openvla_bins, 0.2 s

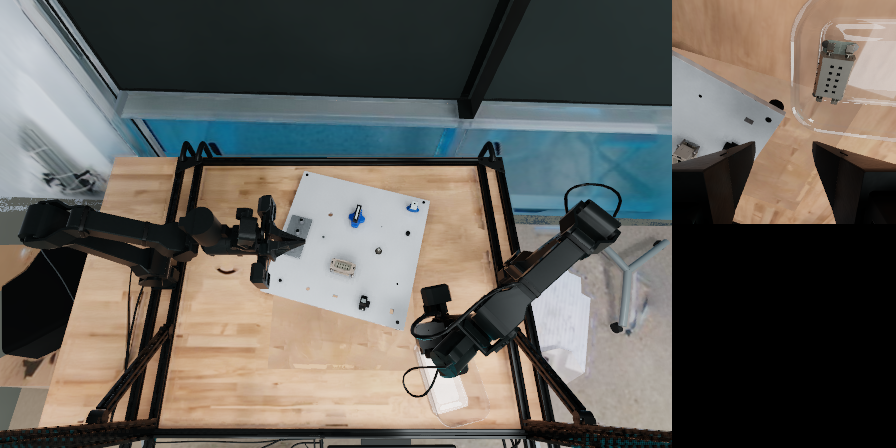R 207 242 889, -34 25 90, 18 96 -20, 46. Camera 1023, 0 -42 -91

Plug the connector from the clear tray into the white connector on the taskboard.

142 140 131 128 128 128 147
